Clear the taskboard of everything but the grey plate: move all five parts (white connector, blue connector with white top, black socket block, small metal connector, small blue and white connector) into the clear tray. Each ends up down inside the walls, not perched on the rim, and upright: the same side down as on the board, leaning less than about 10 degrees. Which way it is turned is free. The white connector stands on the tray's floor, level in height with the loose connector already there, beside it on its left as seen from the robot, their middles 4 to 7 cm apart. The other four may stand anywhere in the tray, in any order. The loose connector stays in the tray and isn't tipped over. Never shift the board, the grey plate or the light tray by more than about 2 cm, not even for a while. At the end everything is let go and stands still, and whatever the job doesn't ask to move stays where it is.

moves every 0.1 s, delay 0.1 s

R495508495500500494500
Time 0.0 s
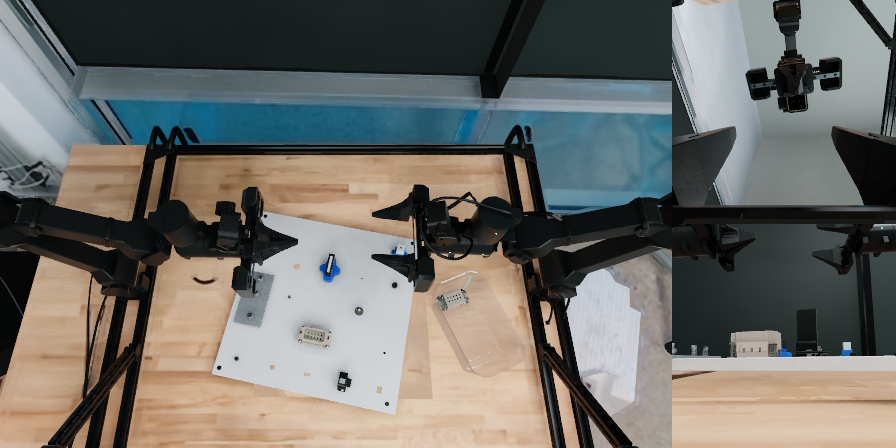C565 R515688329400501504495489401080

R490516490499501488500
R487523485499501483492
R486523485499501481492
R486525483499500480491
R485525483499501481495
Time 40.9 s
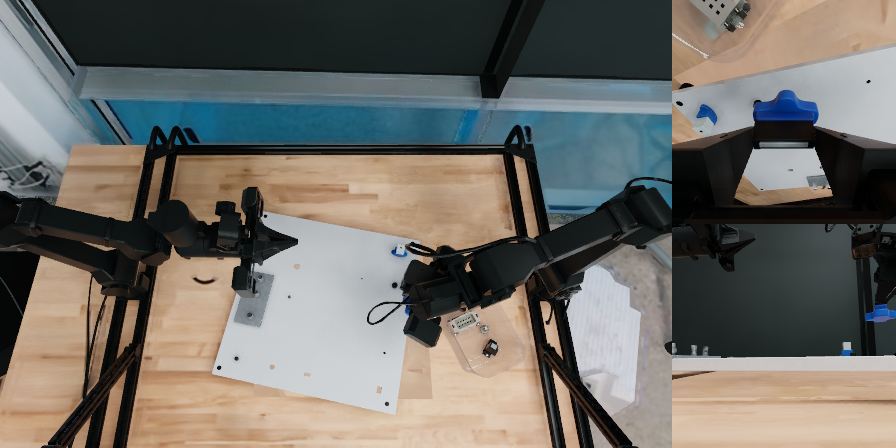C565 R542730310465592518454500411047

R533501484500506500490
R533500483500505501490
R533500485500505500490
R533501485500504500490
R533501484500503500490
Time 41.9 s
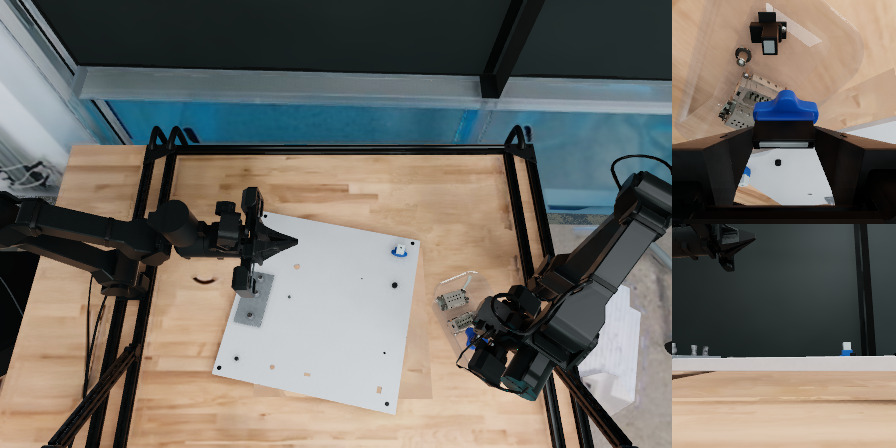C565 R571737295467592523443500418047

R502517499
R500518501
R500520500
R500514500
R500511500
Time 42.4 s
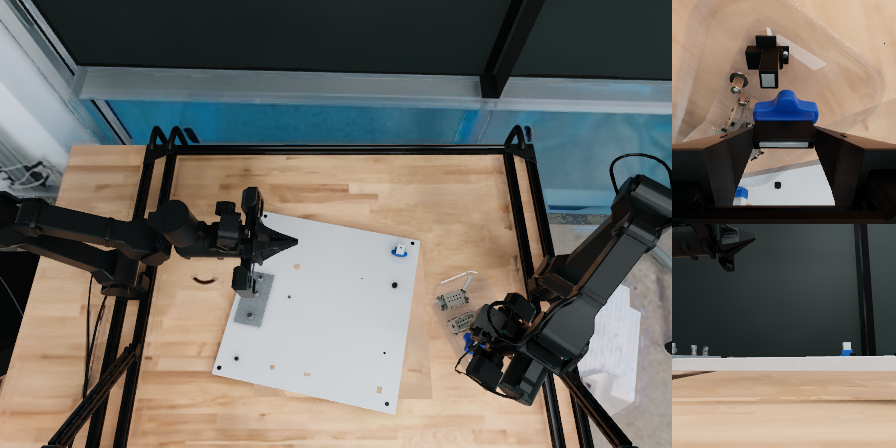C565 R572746295467592523443500418047

R500510501
R500509500
R500507500
R500506499
R500507500
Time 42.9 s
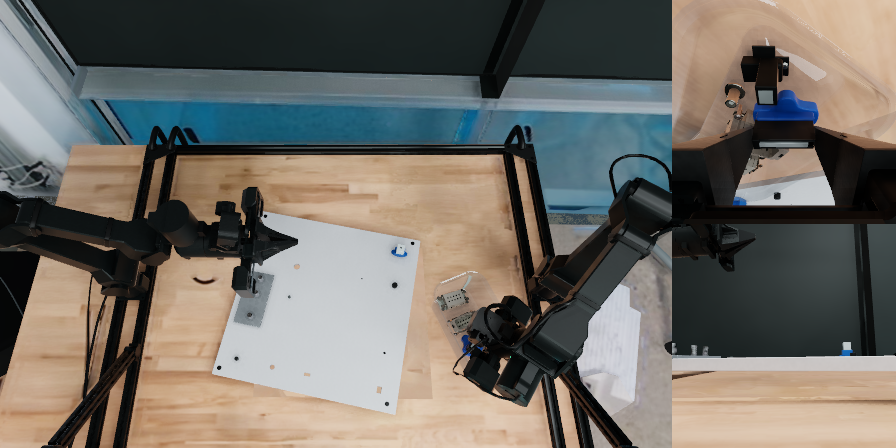C565 R572750295467592523443500418047

R500505500
R500504501
R500504500
R500503500
hold
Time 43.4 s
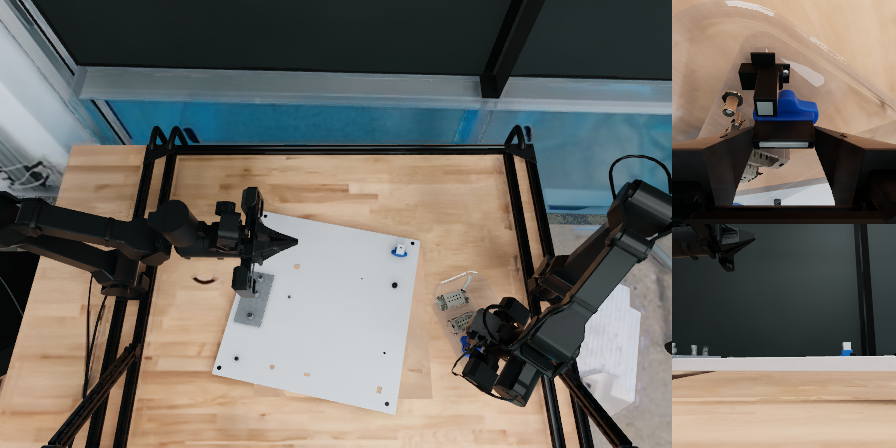C565 R572752295467592523443500418047

hold
hold
hold
R500500500500501501514
R500500500500500500506
hold
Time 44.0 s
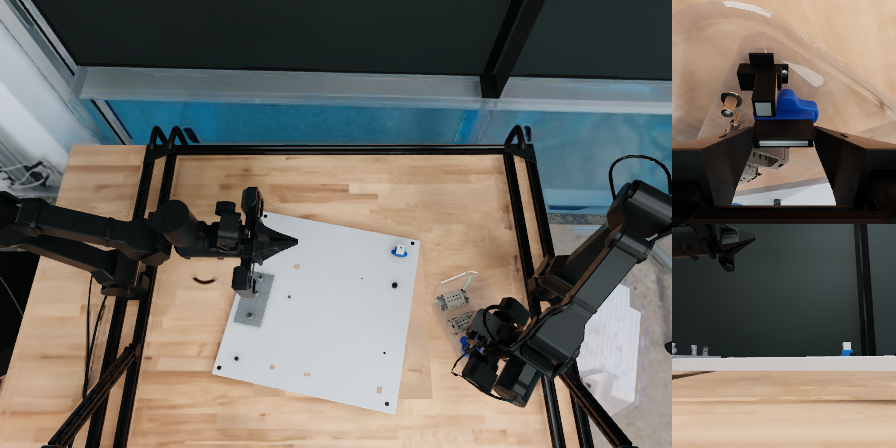C565 R572752295466591523443500418052

hold
R501493500
R501487501
R498475502
R497467505
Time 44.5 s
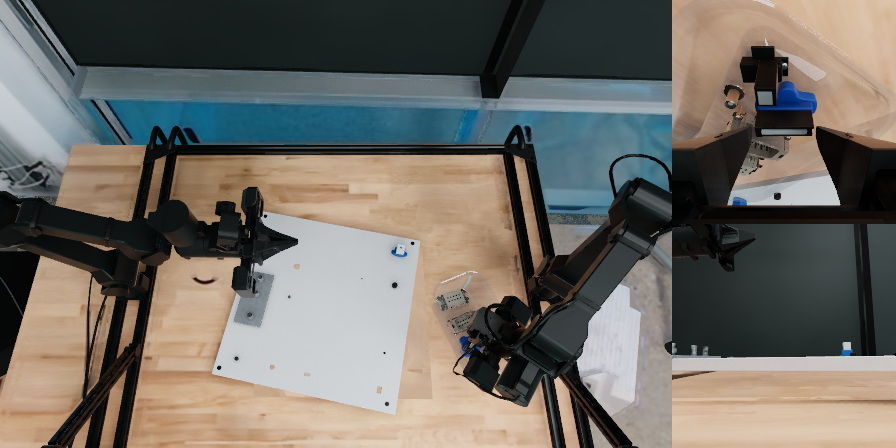C565 R571747295467591523443500418053

R491469513500499498500
R486475520500498497500
R483485525500497496500
R481491526499496496500
R480497527498496495500
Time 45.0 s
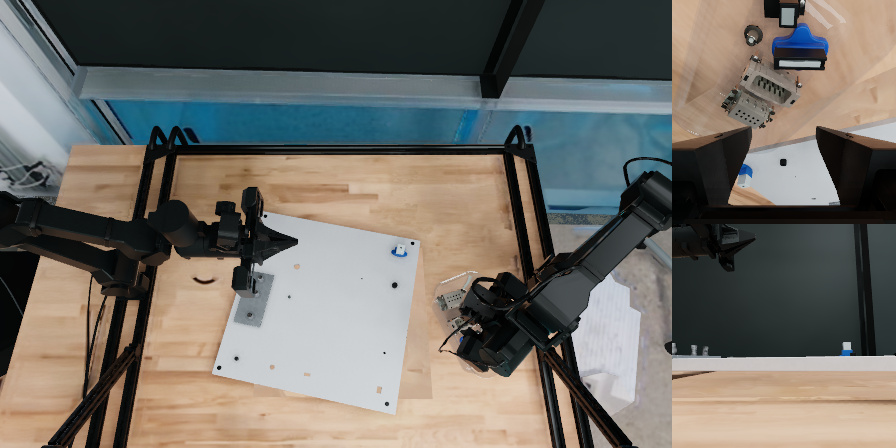C565 R565736305471593521446502416053

R479499527498496495500
R480500527498494493500
R480500527497493492500
R481500526496491491493
R481500525496491491493
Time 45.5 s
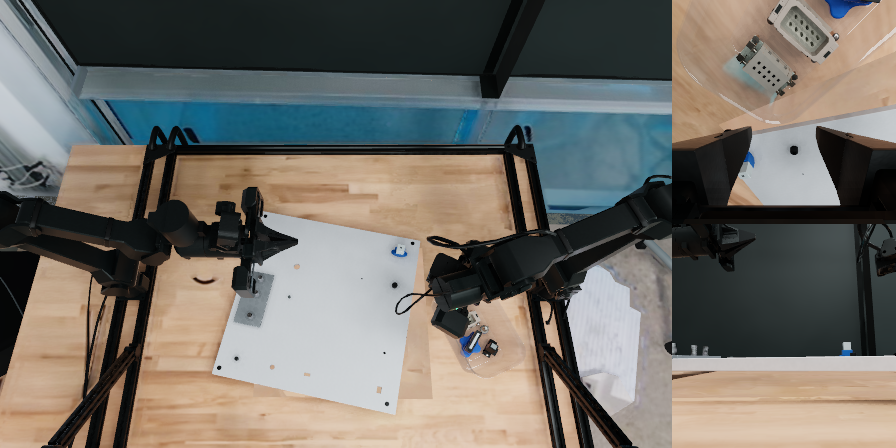C565 R555735319480597514455504411051

R481500526496490490491
R482500525495490490495
R481502526495490491494
R481503526495491492500
R482504525497493494500
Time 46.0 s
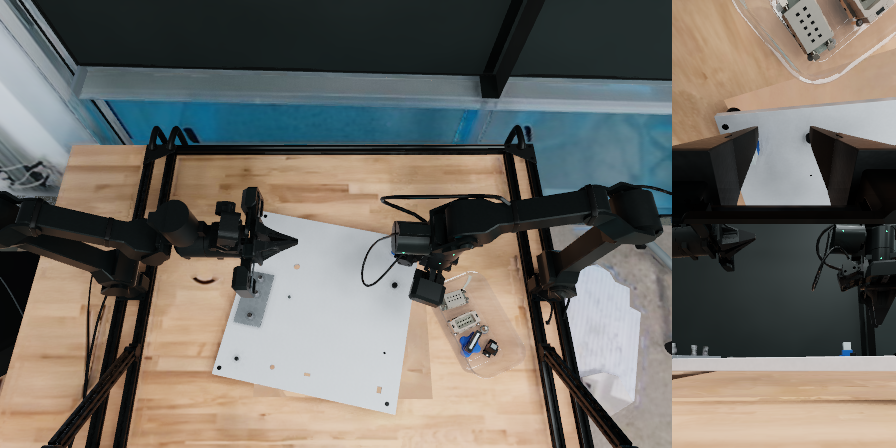C565 R546736331494600505470503405042

R485505521497496495500
R488504516498497497500
R493502509
R495502507
R493502508
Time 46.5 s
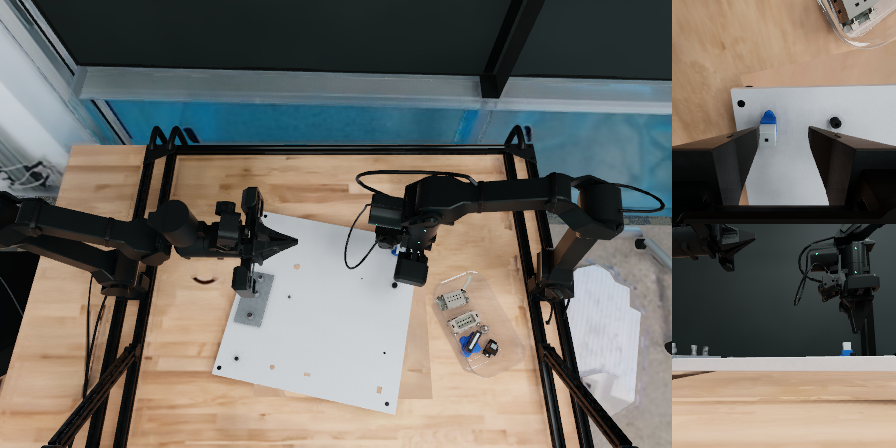C565 R540738339499600501476501403040

R494503508499499499500
R495503507
R496502506
R497502506
R496501505
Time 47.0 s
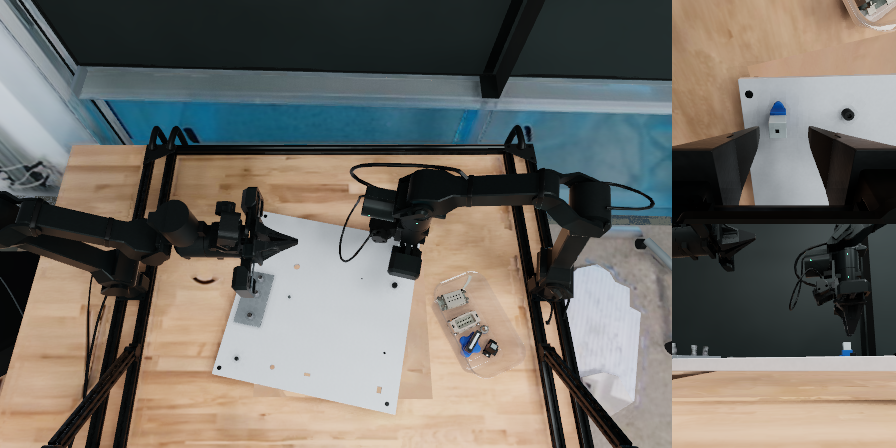C565 R538739343500600500477500403040

R496501504500499499500
R497501504
R498501502
hold
hold
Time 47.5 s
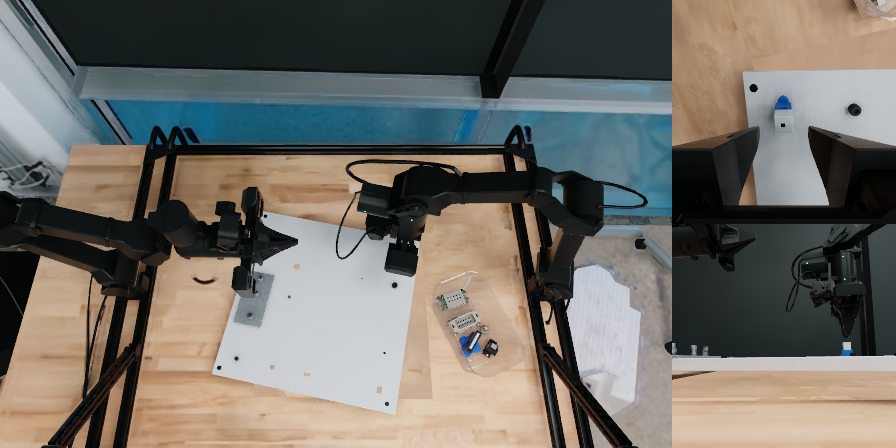C565 R537739345501600500477500403040

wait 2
R500505500
R501511500
R500515499499500500494
R500515500499500500494
R501512500500500499487
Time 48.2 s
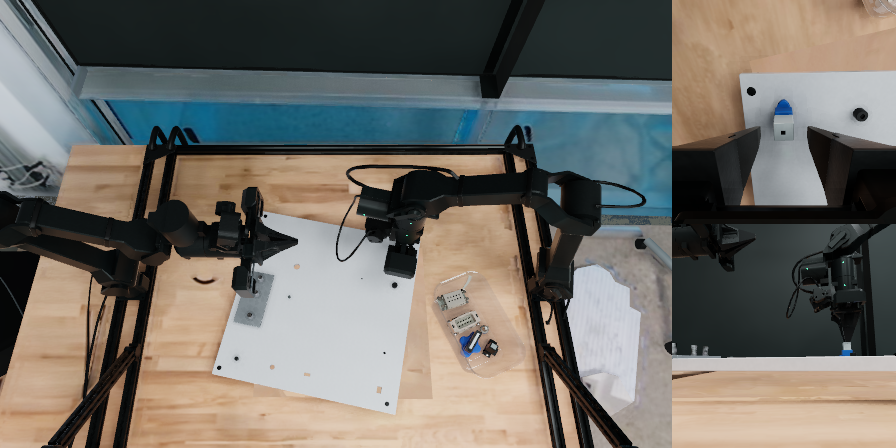C565 R537744345501600500477500403036

R501507499500500500490
R500504499500500500474
R500502500500500500479
R500494500500500500488
R501486500500500500491
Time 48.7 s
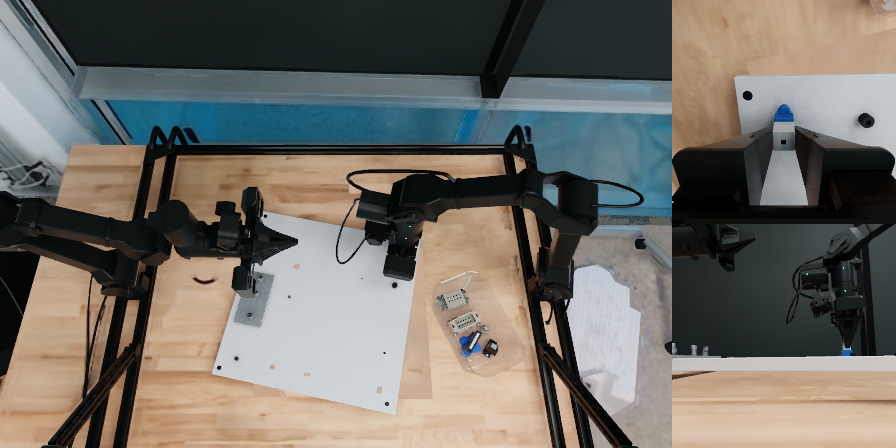C565 R536746344501600500477500403016

R503476494500500500491
R507472489500500499491
R513471480
R519472472
R512483481
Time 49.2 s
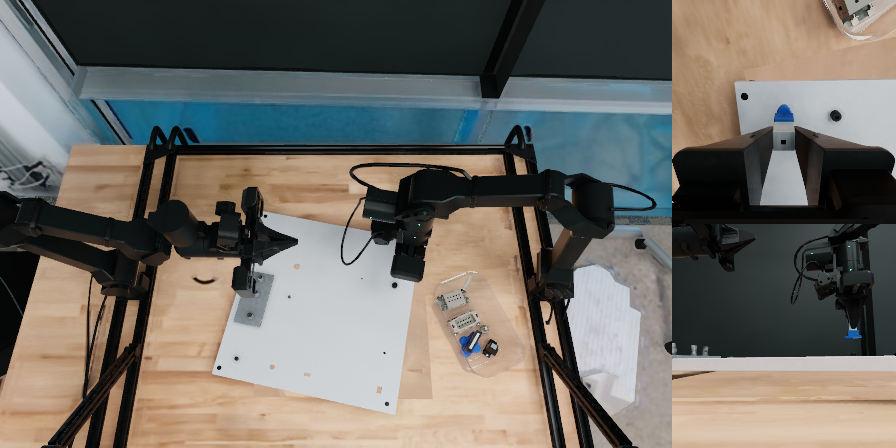C565 R541733337501600500478500403016

R505494494
hold
hold
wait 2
R508501488500495500490
R515502476500491500490
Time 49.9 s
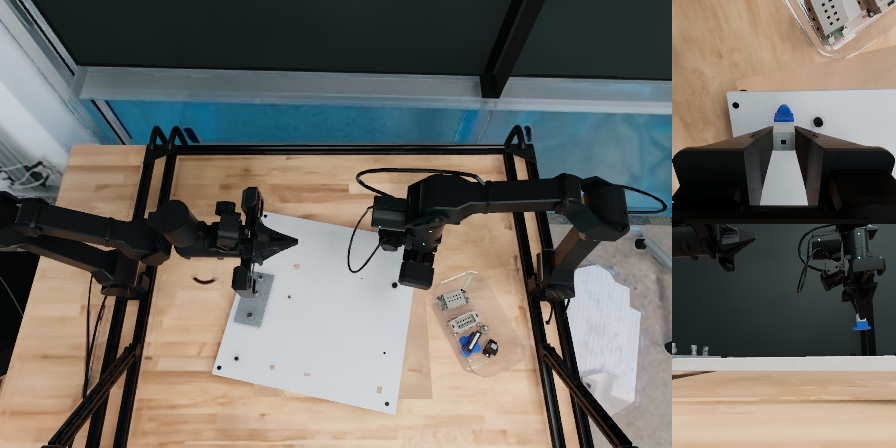C565 R543731335501600500478500402016

R519502469500488500490
R519502470500488500490
R520502470500487500490
R519501469500486500490
R519501470500485500490
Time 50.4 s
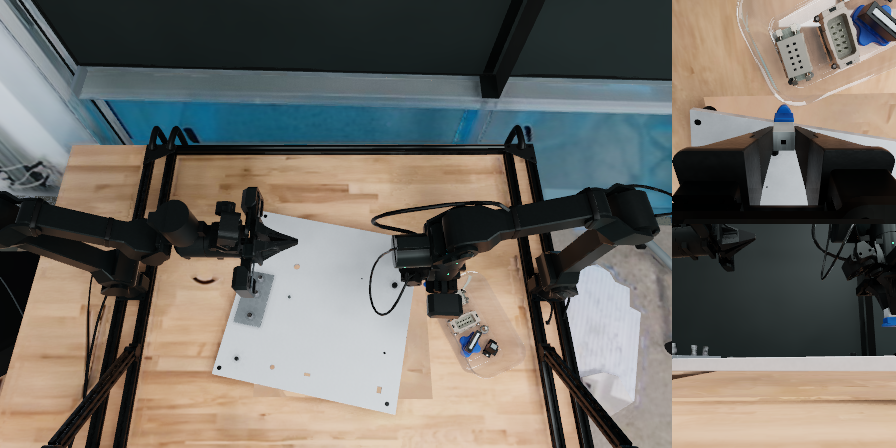C565 R553732318501600500501500400016

R519500471500485500490
R518500471500485500490
R518500471500486500490
R519500470500488500490
R520500469500490500490
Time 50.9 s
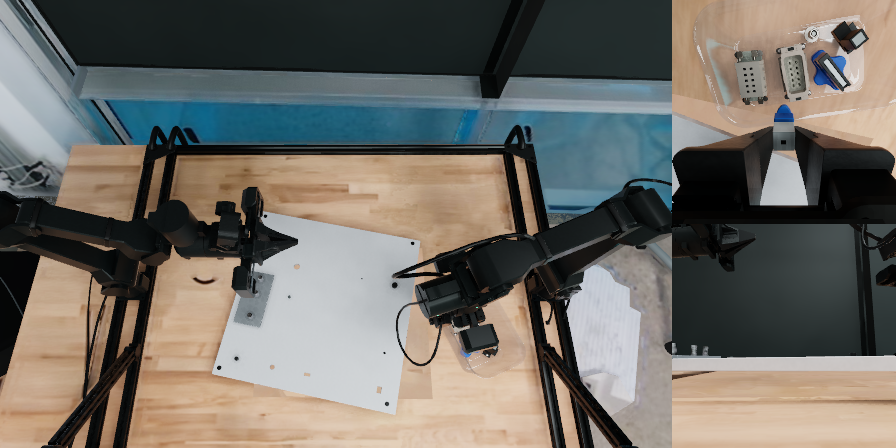C565 R562732304501600501526500403016

R519501469500492500490
R520501470500493500490
R519505470500494500490
R518508471500494500490
R514518478500495500490
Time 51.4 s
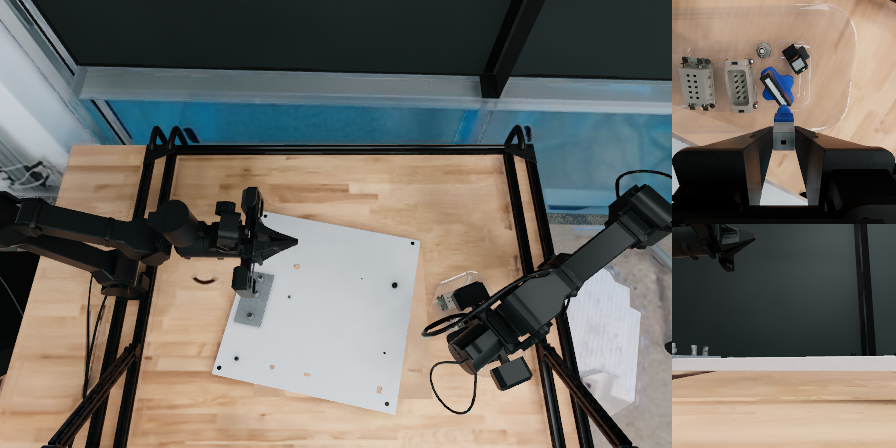C565 R571734288501600501538501407017

R509525485500497500490
R505518494
R502516497
R500518500
R500519500
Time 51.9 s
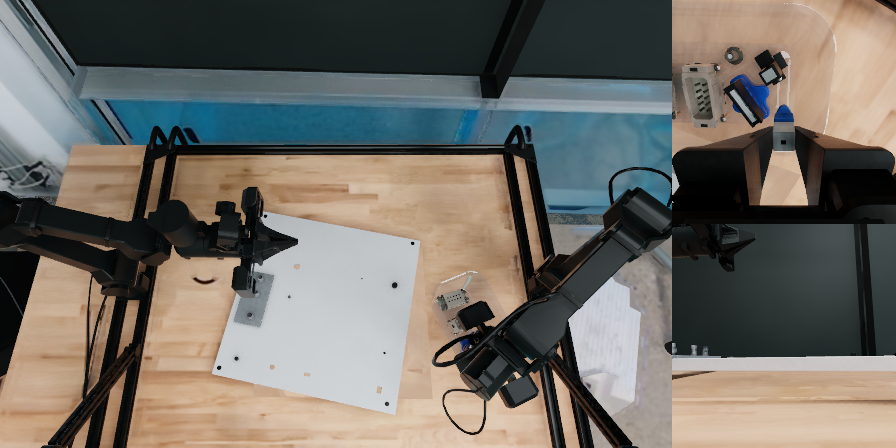C565 R573744285501600501540501409017

R499513500
R500511500
R500510500
R500509500
R500507500
